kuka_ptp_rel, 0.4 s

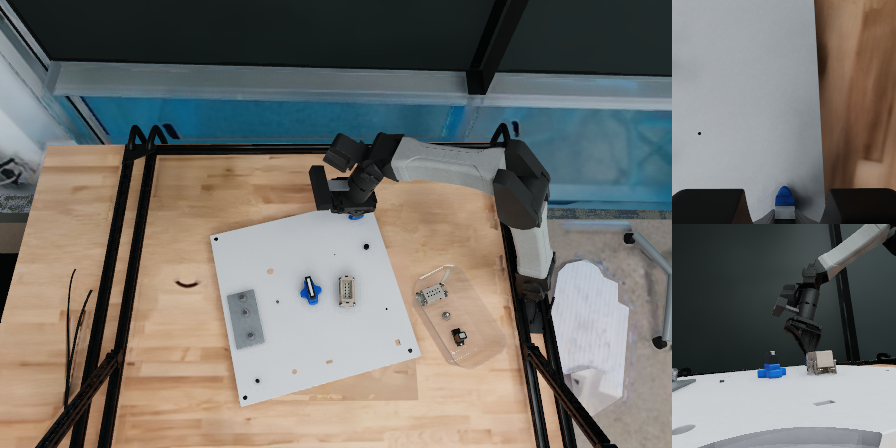R joints -25 116 93 -51 -12 -35, 382 -170 60, 33 7 -94, 20 -98 0, 14. Camera 452 307 1060, -2 -41 -91, -100 1 2

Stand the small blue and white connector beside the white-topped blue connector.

PTP_REL {A1 1.09, A2 -4.37, A3 -1.31, A4 0.03, A5 0.29, A6 0.64}
GRIP(0.0)
